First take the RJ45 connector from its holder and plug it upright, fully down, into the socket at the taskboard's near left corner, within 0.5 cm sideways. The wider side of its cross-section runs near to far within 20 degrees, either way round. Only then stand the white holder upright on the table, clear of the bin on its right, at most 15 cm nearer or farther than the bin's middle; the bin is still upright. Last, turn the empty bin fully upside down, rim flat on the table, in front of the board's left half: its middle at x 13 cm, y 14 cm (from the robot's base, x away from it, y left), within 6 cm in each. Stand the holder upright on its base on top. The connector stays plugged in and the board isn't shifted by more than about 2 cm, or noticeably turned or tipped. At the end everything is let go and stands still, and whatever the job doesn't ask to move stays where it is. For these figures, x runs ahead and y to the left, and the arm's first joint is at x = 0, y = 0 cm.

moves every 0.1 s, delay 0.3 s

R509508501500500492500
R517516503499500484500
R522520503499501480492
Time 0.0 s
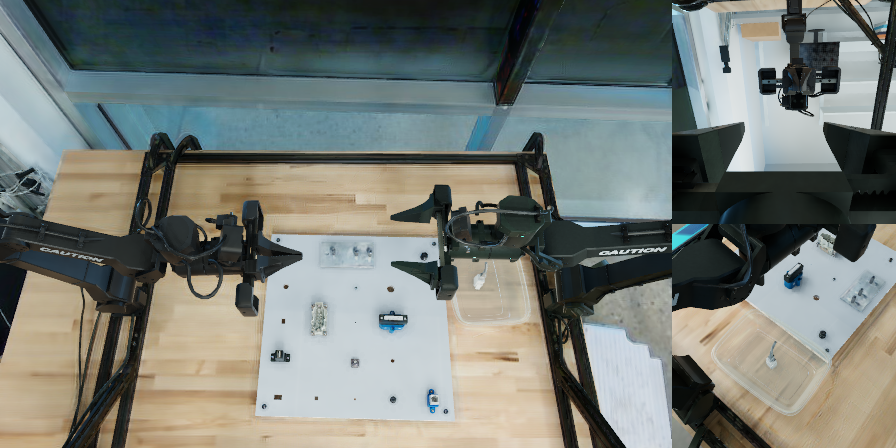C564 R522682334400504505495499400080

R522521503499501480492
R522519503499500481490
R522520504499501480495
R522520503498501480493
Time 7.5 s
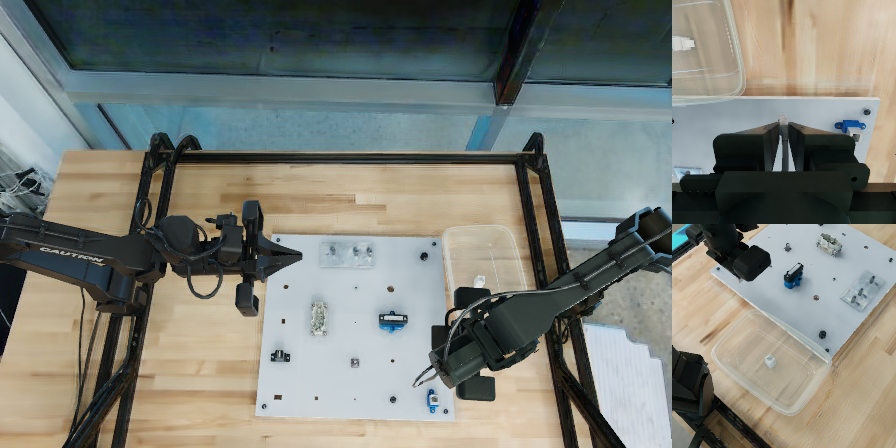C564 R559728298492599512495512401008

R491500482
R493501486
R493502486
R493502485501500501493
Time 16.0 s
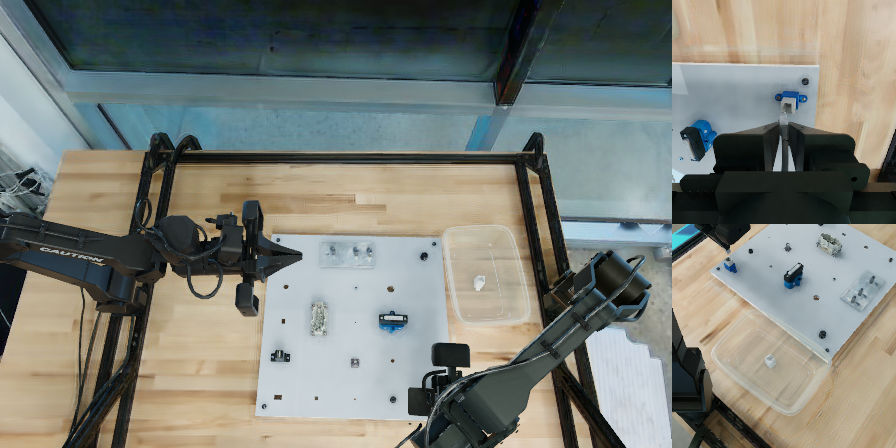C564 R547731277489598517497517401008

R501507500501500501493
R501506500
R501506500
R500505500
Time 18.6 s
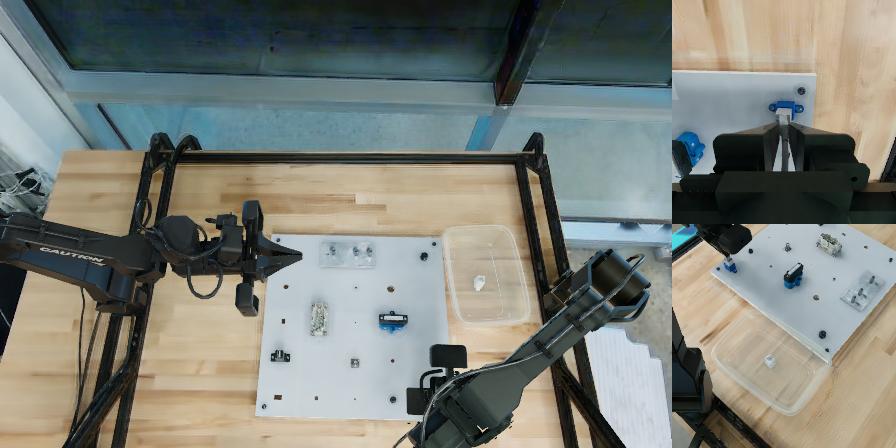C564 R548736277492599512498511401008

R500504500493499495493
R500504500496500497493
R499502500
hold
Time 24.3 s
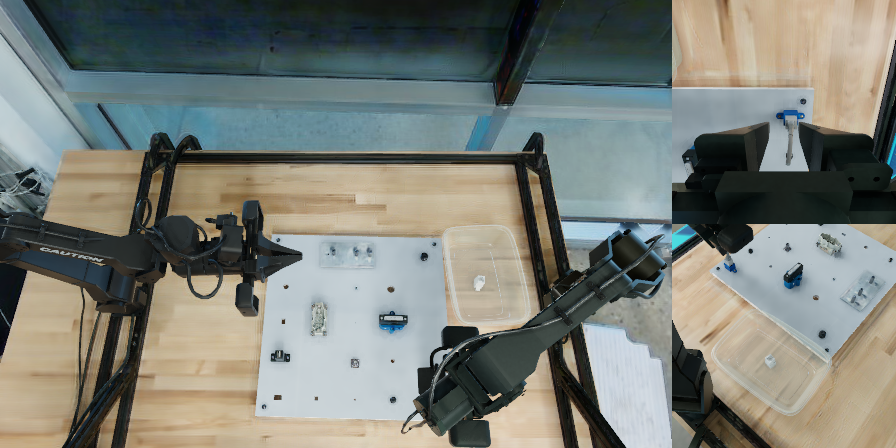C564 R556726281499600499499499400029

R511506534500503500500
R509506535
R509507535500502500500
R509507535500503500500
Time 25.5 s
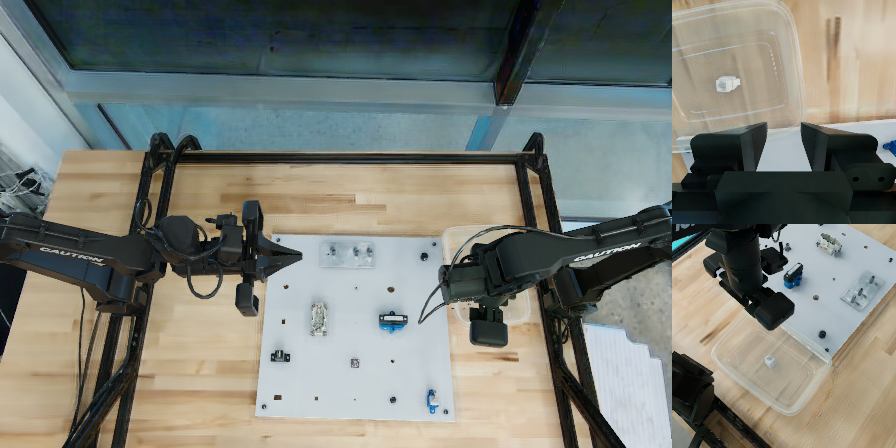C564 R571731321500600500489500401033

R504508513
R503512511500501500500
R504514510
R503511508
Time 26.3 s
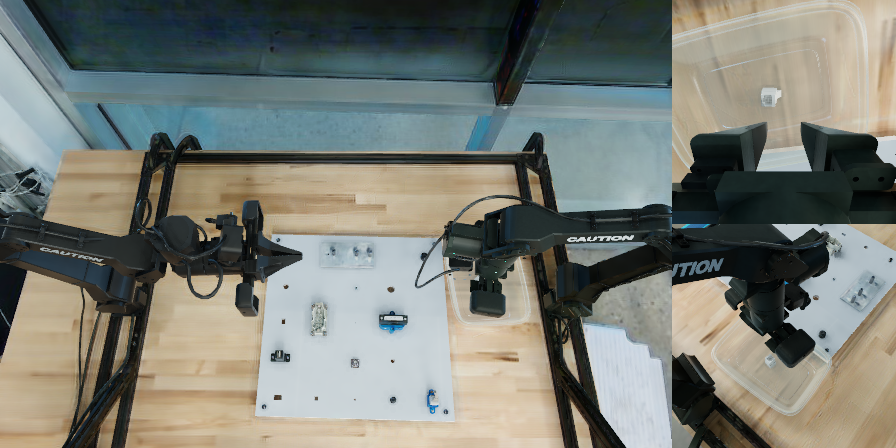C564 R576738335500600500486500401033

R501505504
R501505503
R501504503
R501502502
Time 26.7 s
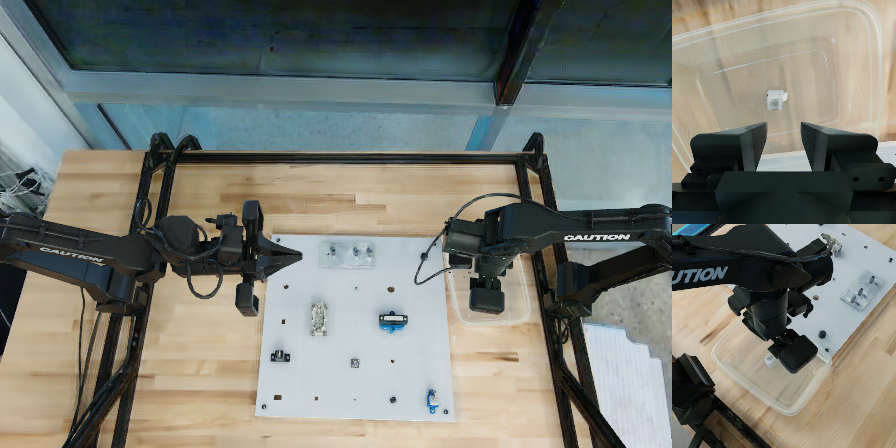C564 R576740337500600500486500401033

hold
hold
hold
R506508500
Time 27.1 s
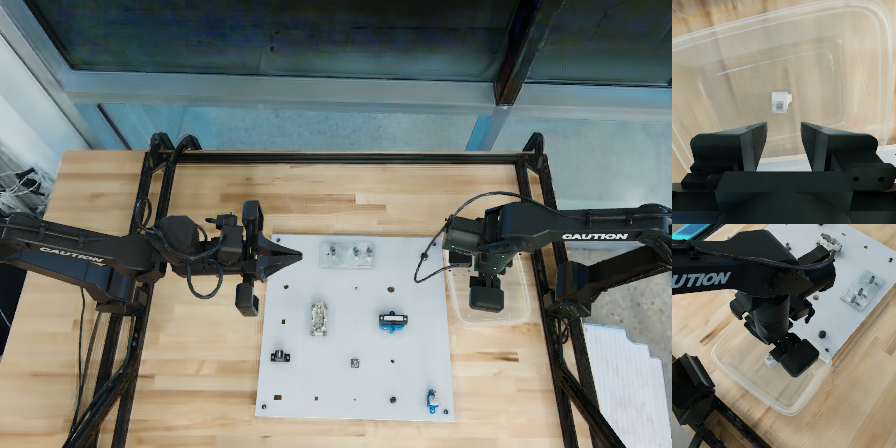C564 R576742338500600500486500401033

R513516501500500501500
R510516501
R503512500
R499507500
R500505500
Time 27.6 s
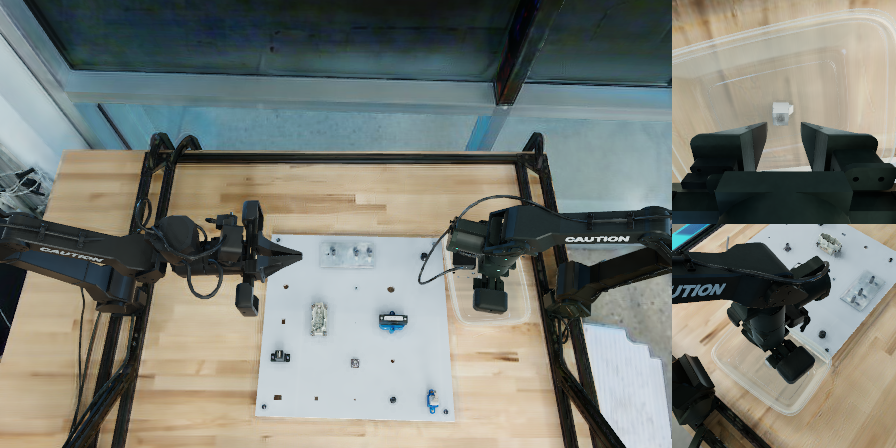C564 R580745338500600500486500401033

R500503500
R501502500
R501501500500500500466
R500501500500500500466
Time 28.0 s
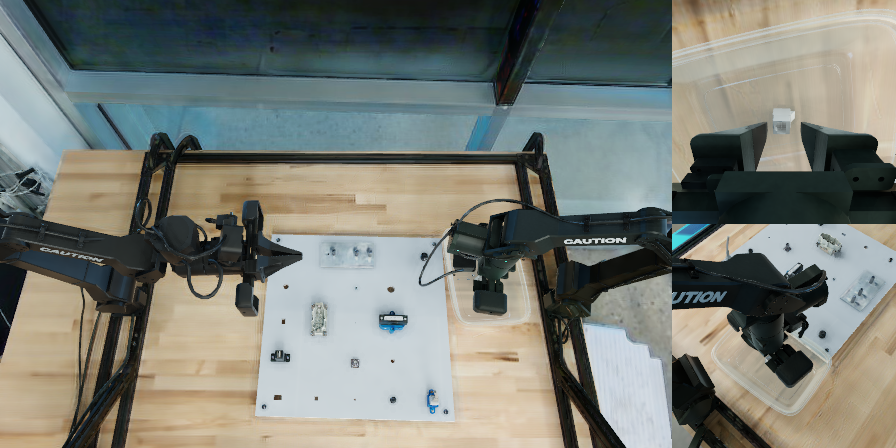C564 R580748338499600500486500401033

R500501500500500500479
R500500500500500500485
R500500500500500500485
R500500500500500500485
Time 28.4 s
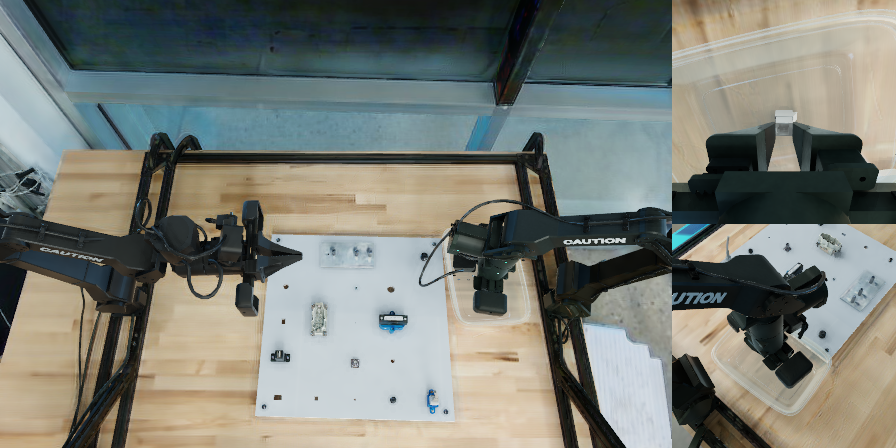C564 R580749338499600500486500401016

R500496500
R500492500
R500480500
R500470500
R499479500
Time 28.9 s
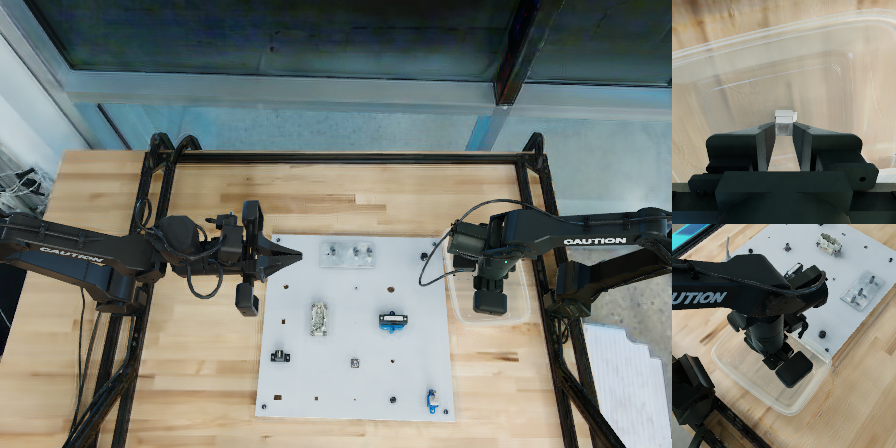C564 R580748338499600500486500401016

R500493500
hold
hold
hold
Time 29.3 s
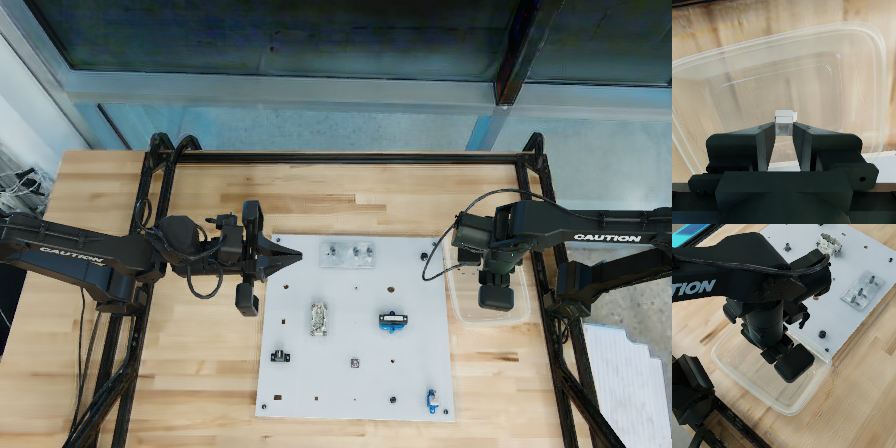C564 R580740338499600500486500401016

R498481506
R496462513
R492467524
R491485531
R490494533
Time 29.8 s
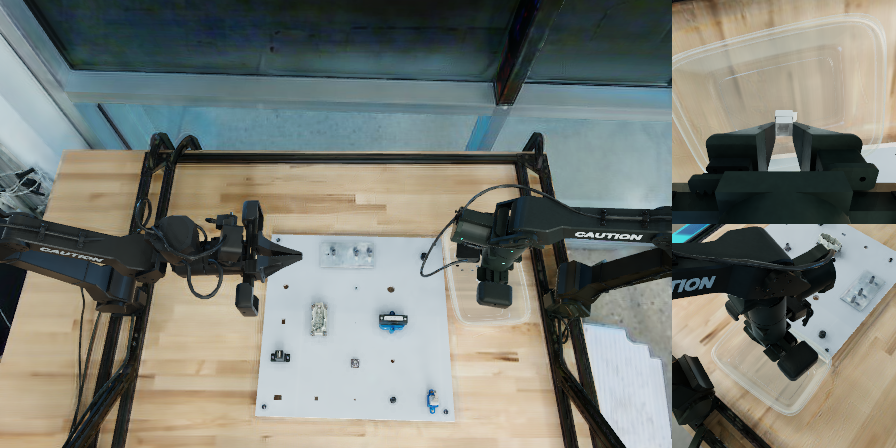C564 R579735340498600500486500401016

R490495534
R489497534
R490499534
R490499534
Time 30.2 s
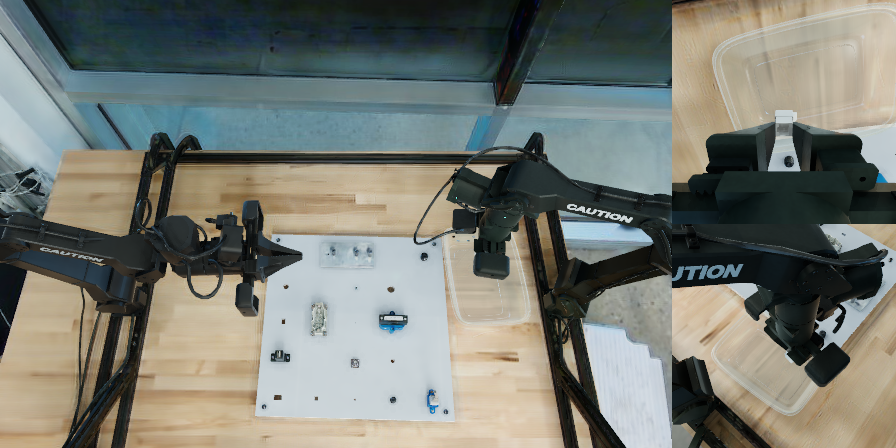C564 R576729351499600500486500401016

R490499535
R490499534501500500490
R490505533
R490511533
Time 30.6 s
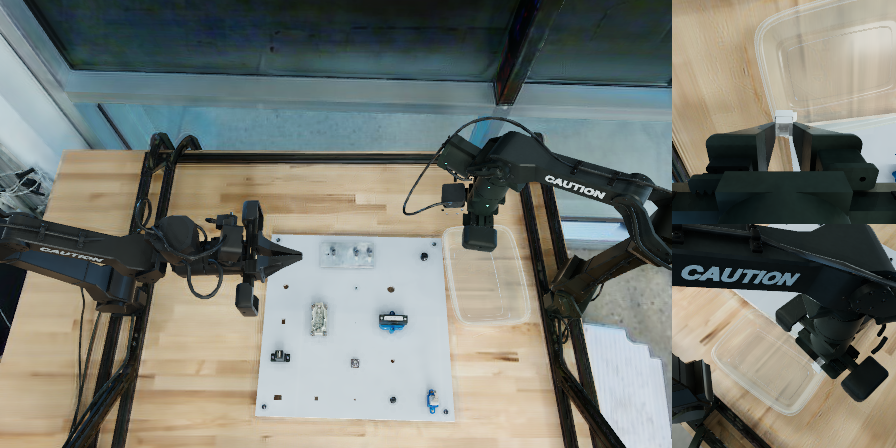C564 R572728365499600499486499401016

R492511526
R495519515
R497529507
R499535503
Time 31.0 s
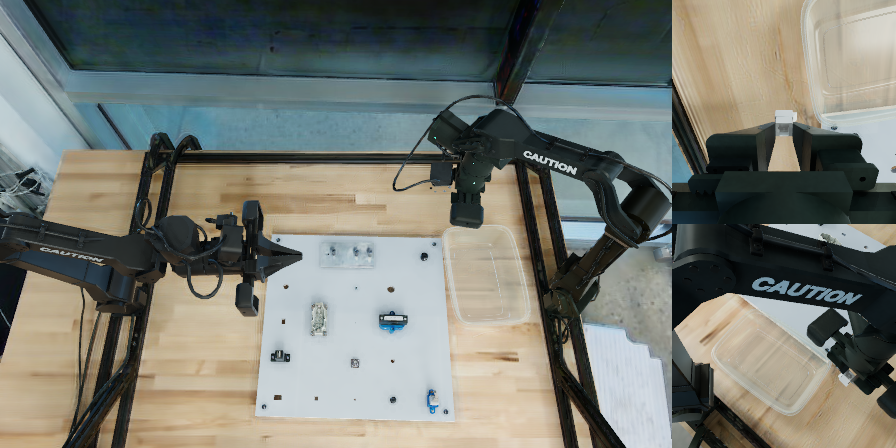C564 R569731378499600499486499401016

R499535501
R500525501
R500515501
R500507501
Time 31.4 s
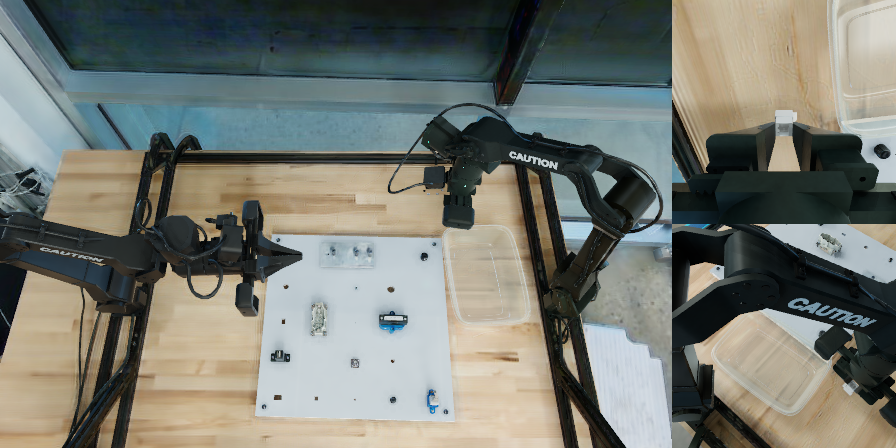C564 R568742381499600500486500401016

R500505500
R500502500
R500502500
R500501500500500500521
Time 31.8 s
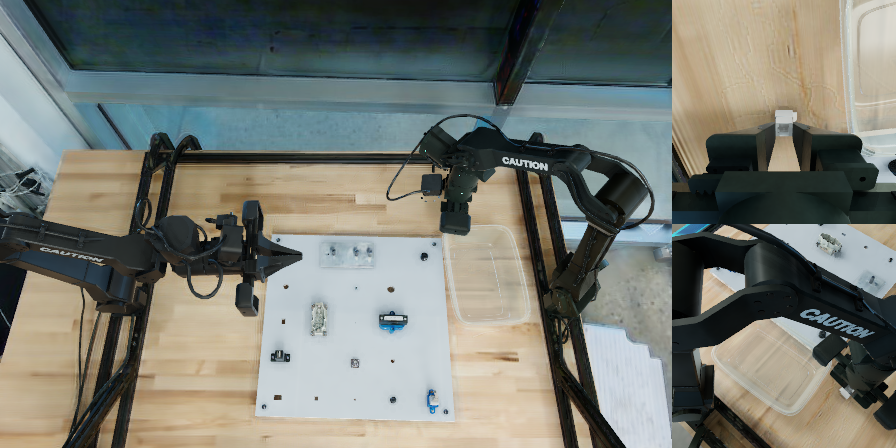C564 R568748381499600500486500401016

R500500500500500500521
R501500500500500500517
hold
hold
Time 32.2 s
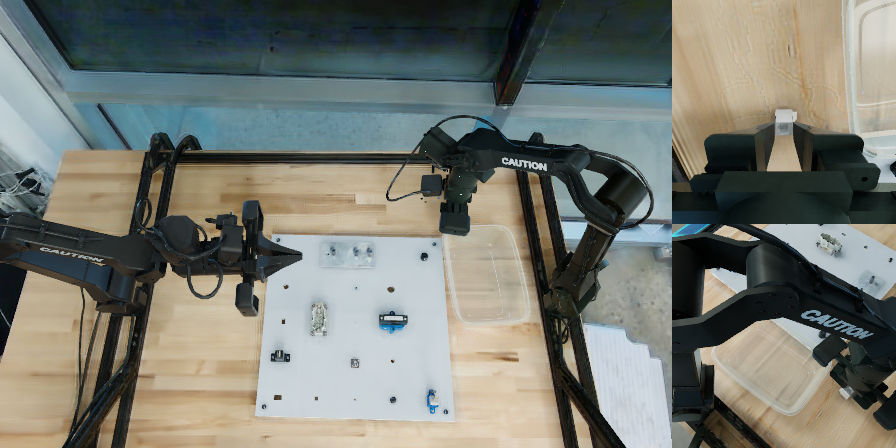C564 R568749381499600500486500401025

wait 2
R500489500
R500478500
R499466501
R501461499
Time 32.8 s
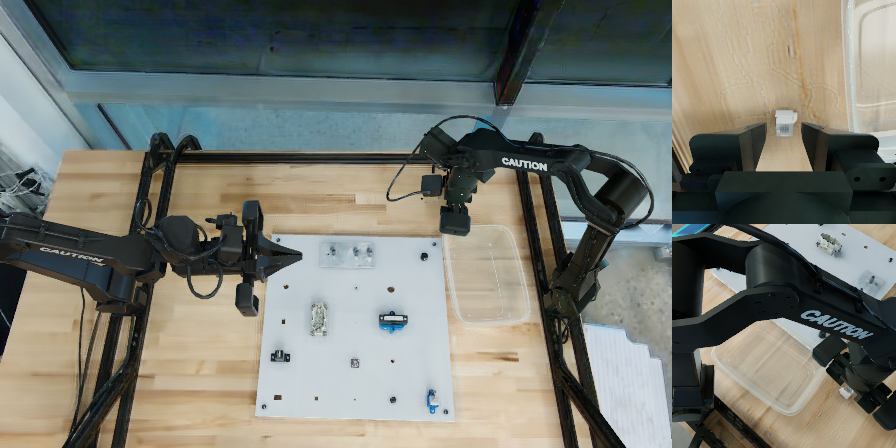C564 R568748381499600500486500401035

R501475500
R500492500
hold
hold
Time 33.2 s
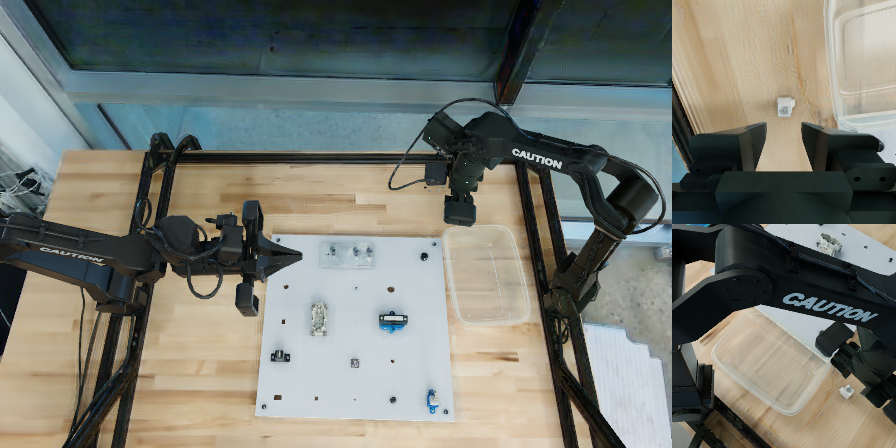C564 R568736381499600500486500401035

hold
R504495487501500500500
R507489473503499501500
R508486468503499501500
R507493467505498501500
R508499466506497501500
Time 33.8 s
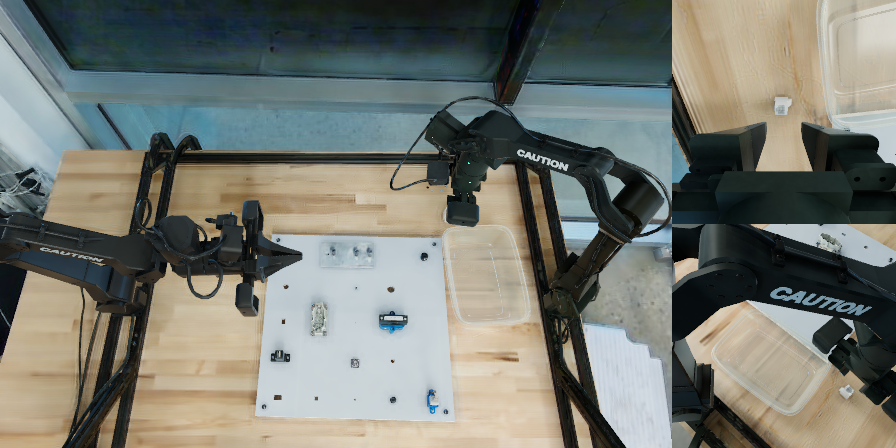C564 R568734378498600501487501401035

R509502464507497500500
R509501465507497501500
R508501465508497501500
R508501466508497501500
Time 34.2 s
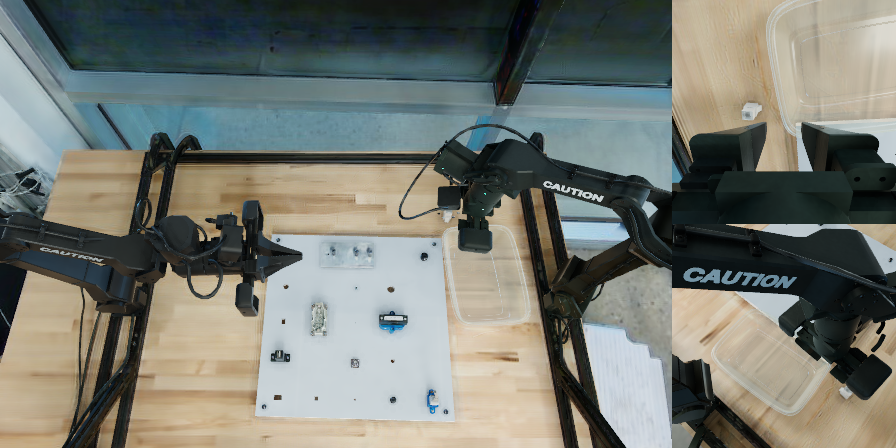C564 R571731364497600508490508401035

R508501465507497501500
R509501465507497501500
R509501465507497501500
R509501466508496500500
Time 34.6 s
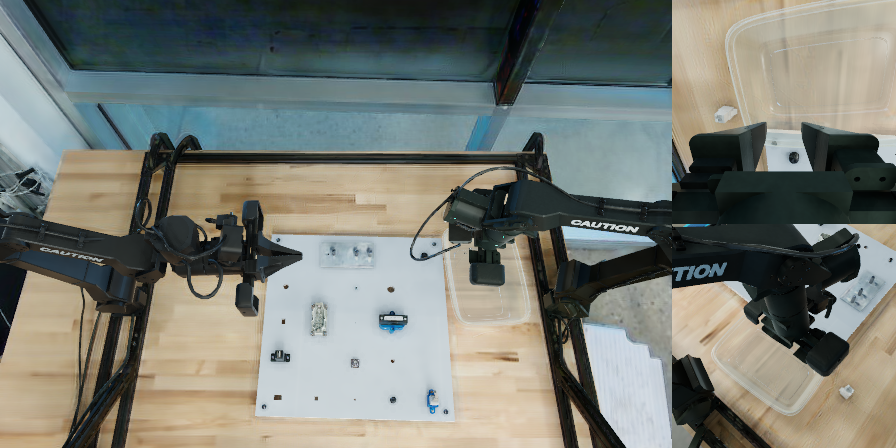C564 R574731350496598519495518402035

R509501465508496500500
R508501465507497501500
R509501466507497501496
R508501467507498501500
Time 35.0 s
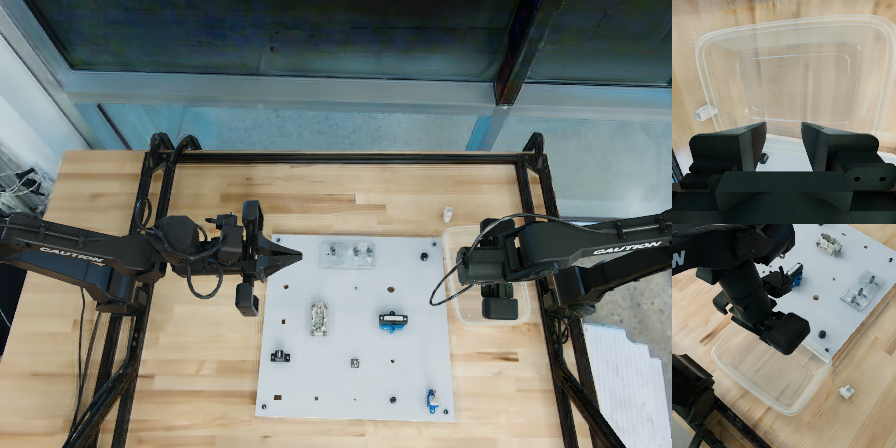C564 R577732336494596528500528404035

R507501470507497501500
R505500479504498501500
R503504484503499501500
R502507486503499500500
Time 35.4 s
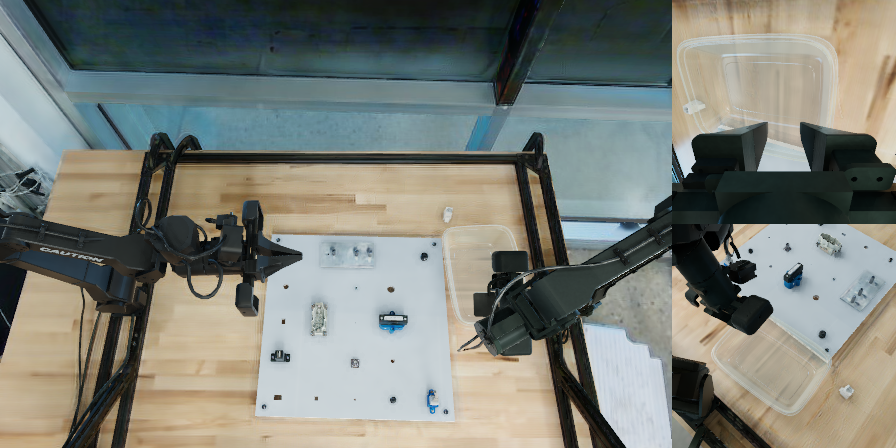C564 R581732323492592537503538407032

R501508487
R501506490502499500500
R501505492
R501504493
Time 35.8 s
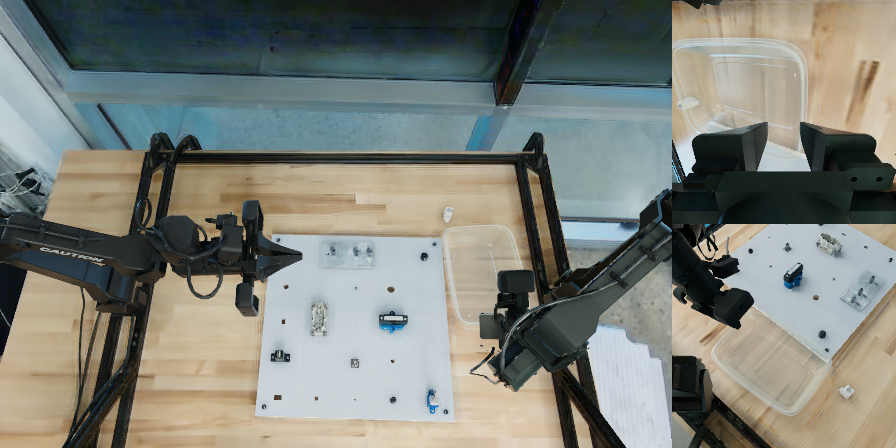C564 R582733317490590542504542409032

R500503495501500501500
R500503495
R500503495501499500500
R500503494
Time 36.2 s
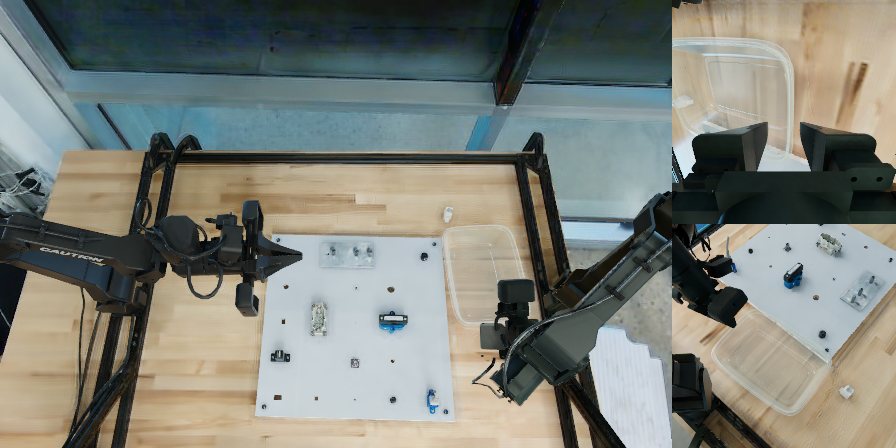C564 R582736313490590543505544410032

R500502496
hold
hold
hold
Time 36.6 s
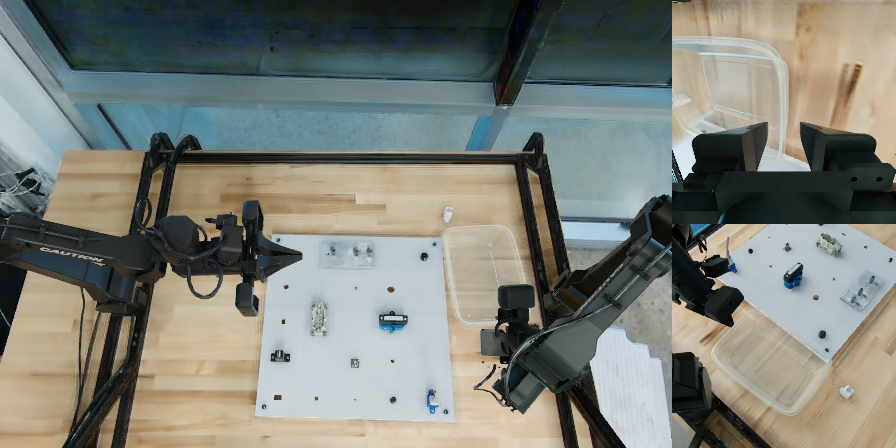C564 R582737311489589544506545411032

hold
R499508504
R497516508
R498516509
R498511506
R500507504
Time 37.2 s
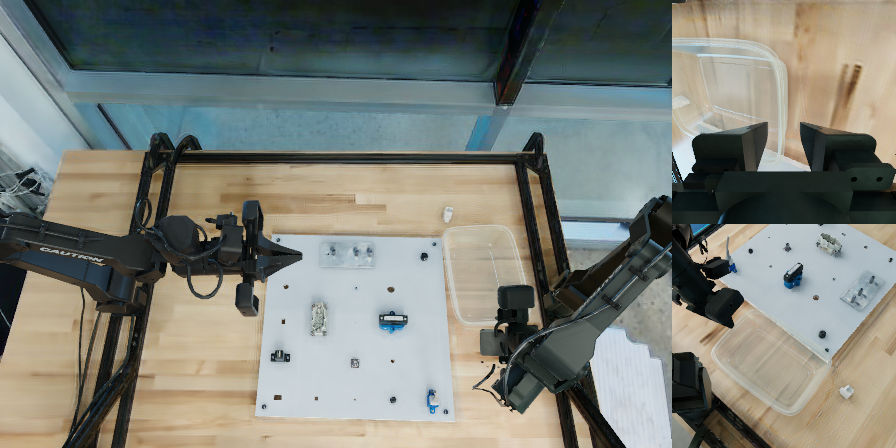C564 R582739312490589544506545411032

R500505503
R500503502
hold
R500501500501500500468
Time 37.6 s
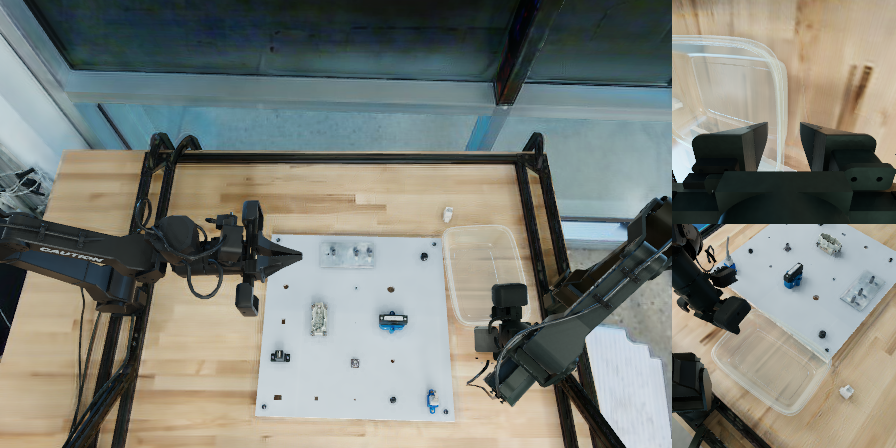C564 R581743314490589544506545411032

R500500500501500501468
R500500501501500501481
R500500500500500500494
R500500500500500500494
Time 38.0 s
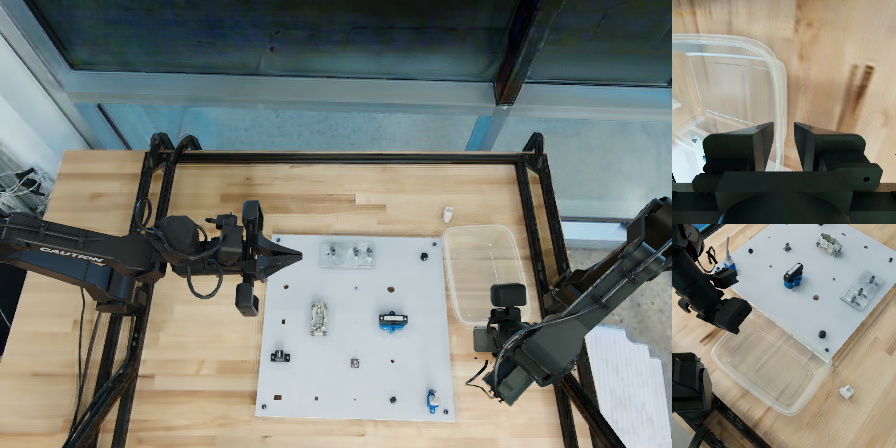C564 R581744314489589544506545411013

R500500500500500500494
R501494498497500500494
R502488496495500500494
R502475489489501499494
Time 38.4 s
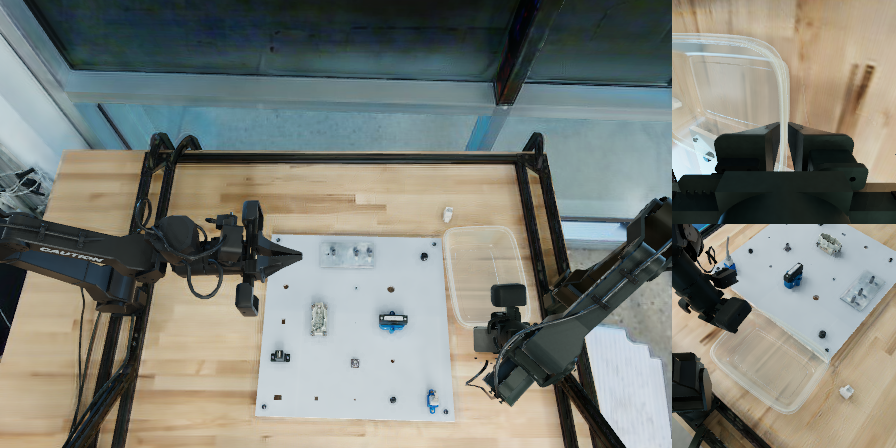C564 R581744314489589545506545411006

R503467484484502499494
R502477489489501500494
R501492496496500500494
hold
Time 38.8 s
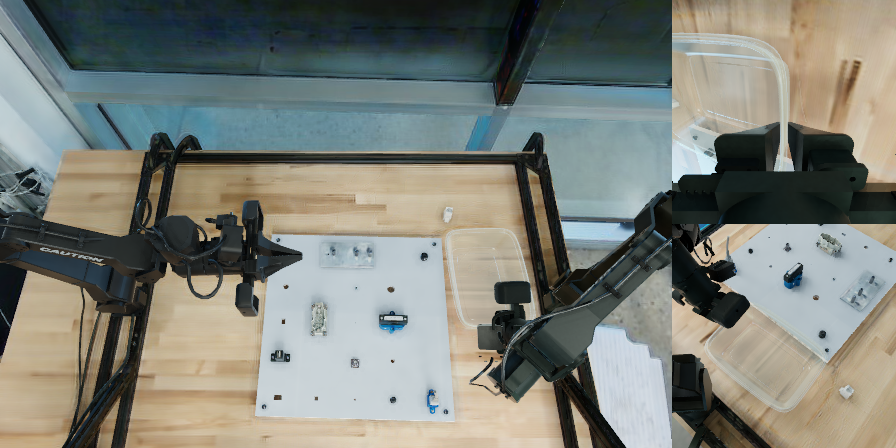C564 R581737311489593535505536407006

hold
hold
R501488491492501500494
R503476482484502500494
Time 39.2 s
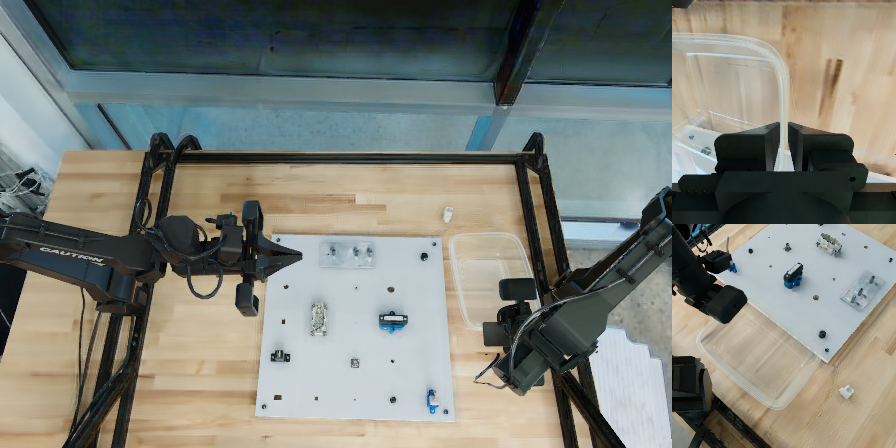C564 R582733310490595529505530405006

R503471478480502500494
R504471479481502499494
R503473479481502500494
R504474479480502500494
R503477479481501500494
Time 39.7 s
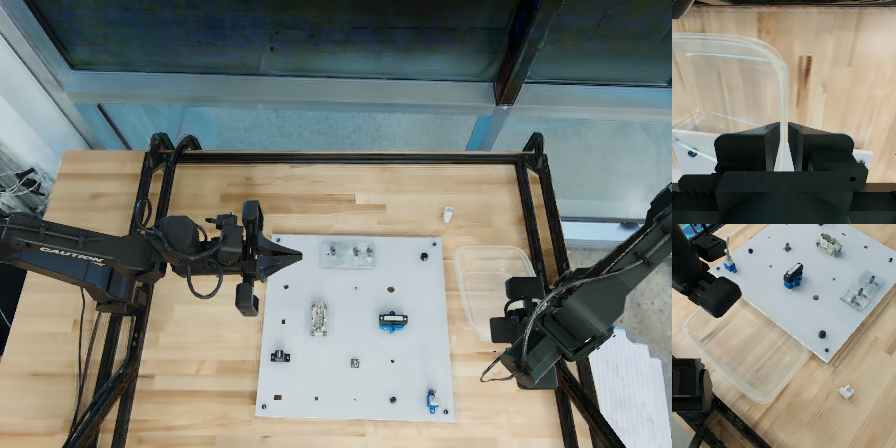C564 R583726304491599513502513401006

R501478479481500500494
R500481479480499500494
R500482480480500500494
R500483480480500500494
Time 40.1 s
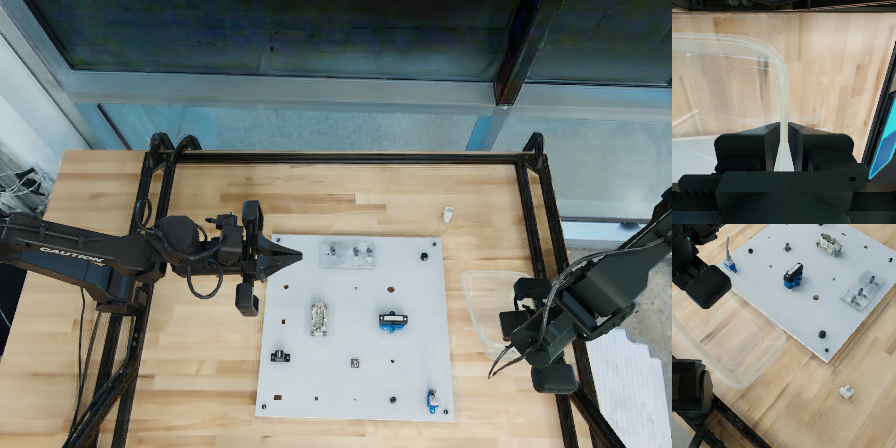C564 R584715294490598484500484401006

R500484481481500500494
R500487483481500500494
R500488484481500500494
R500488485480499500494
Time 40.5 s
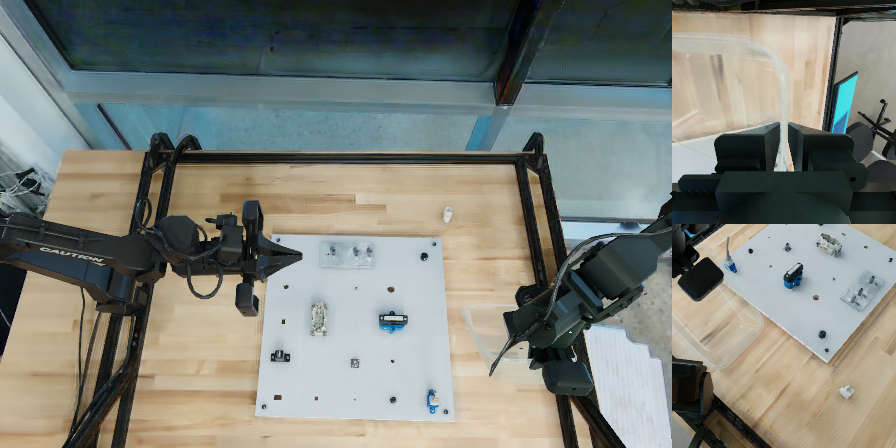C564 R584708286489590458500457410006

R500488486480499500494
R500489488480500500494
R500490489481500500494
R501492490481500500494
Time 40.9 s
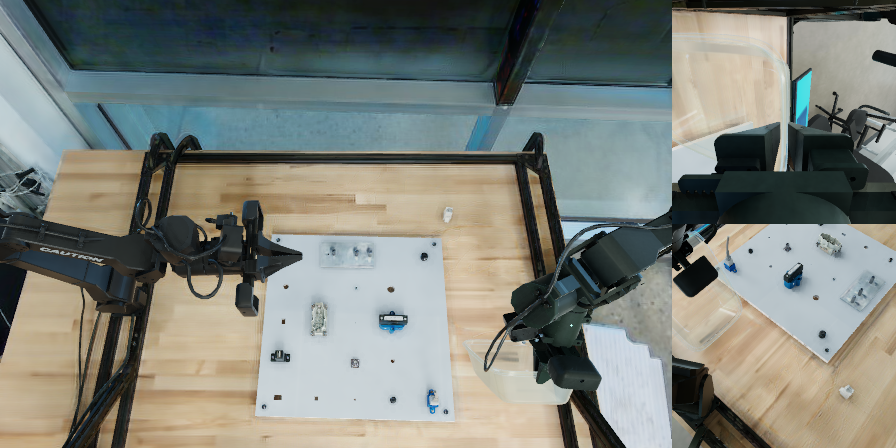C564 R583702279489575435501435424006

R501494492481500500494
R501498493480499500494
R500501494480499500494
R500504496481500500494
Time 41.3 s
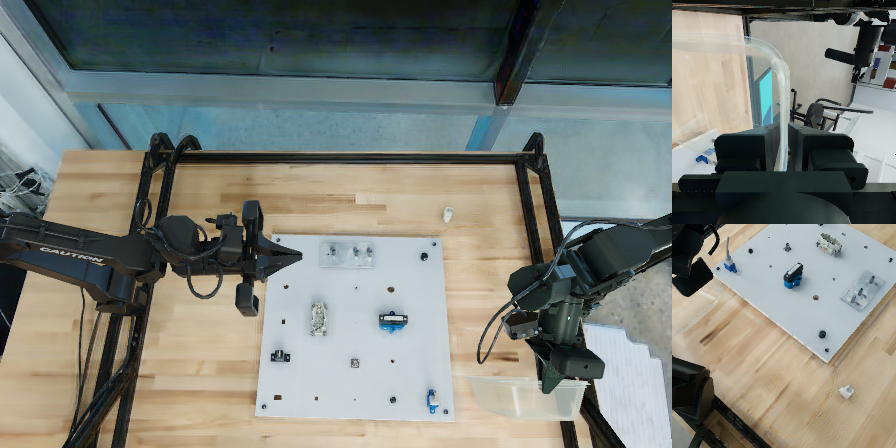C564 R583699275488555417502417444006

R500507497483500500494
R500506498488500500494
R500505499492500499494
R500504500493500500494
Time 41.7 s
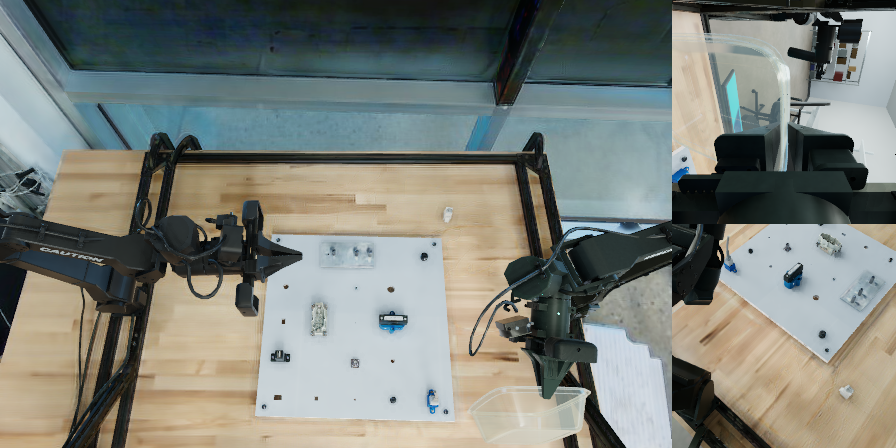C564 R583699272488531406502405468006

R500505500492500500494
R501505499492499500494
R501506499492499500494
R501504500495500500494
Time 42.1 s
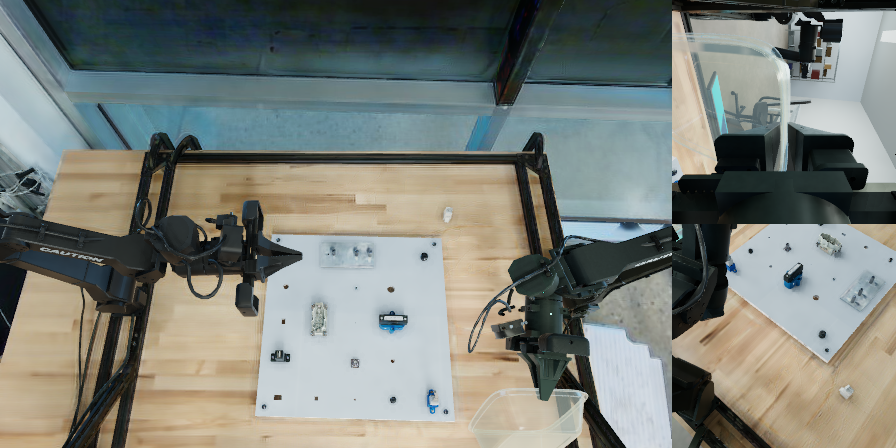C564 R583701272488519403503402481006

hold
hold
hold
hold
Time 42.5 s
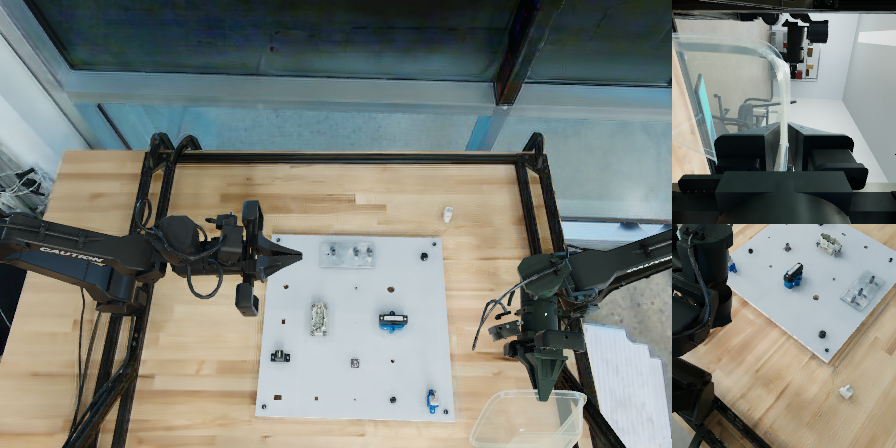C564 R583702271488510401503401490006

hold
R499502500
R500504500
R500504500
R500500500
R500500500
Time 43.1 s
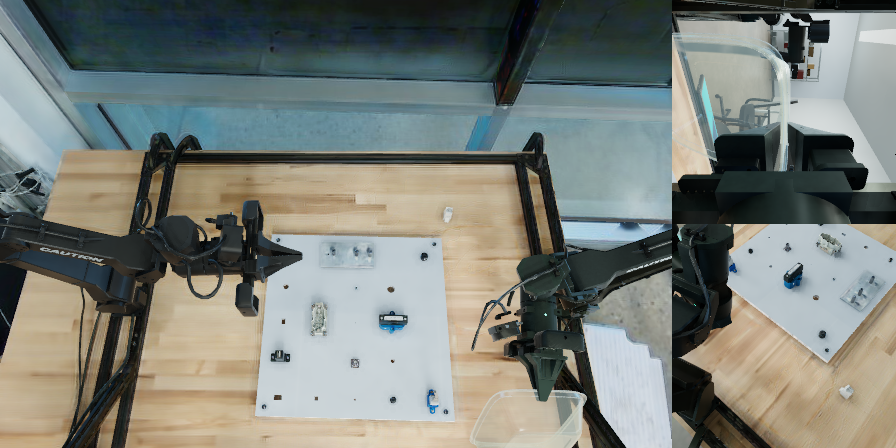C564 R583703271488510401503401490006

hold
hold
hold
R500499501500499500514
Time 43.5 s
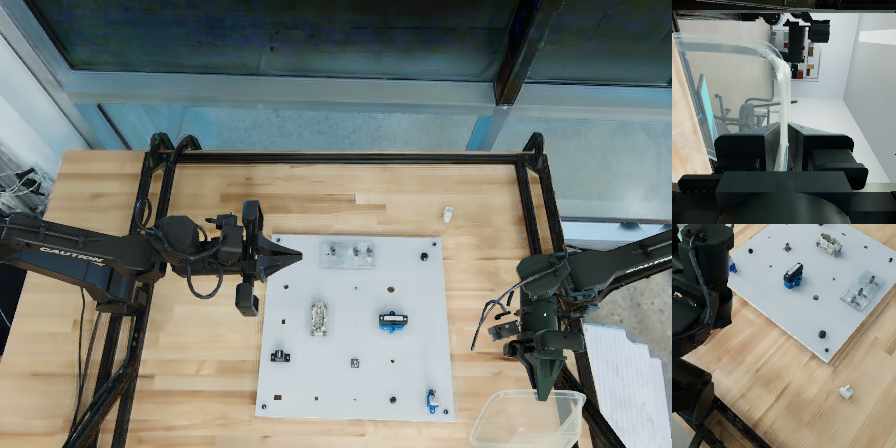C564 R583703272488510401503401490006

R500498501501499500508
R499498505502500500512
R500500508503500500505
R500502512504501500512
R500504514505502500509
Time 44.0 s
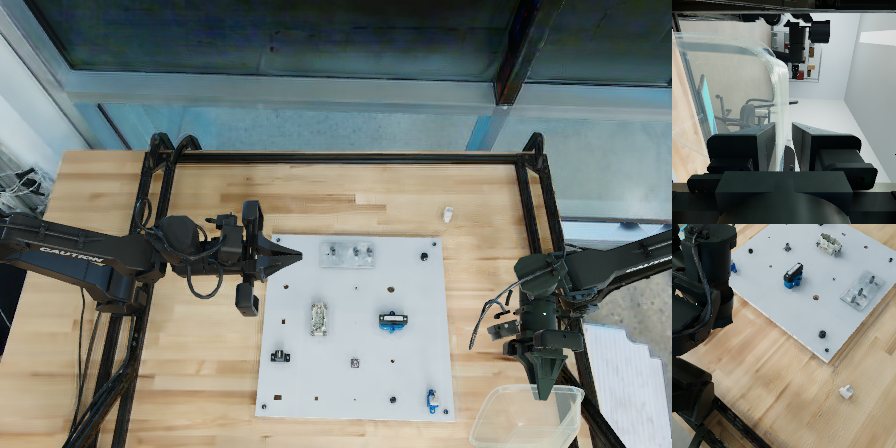C564 R583703272489511401502401489015

R499507517507502501513
R499509519507502501509
R500509520507502501516
R499510519507503500511
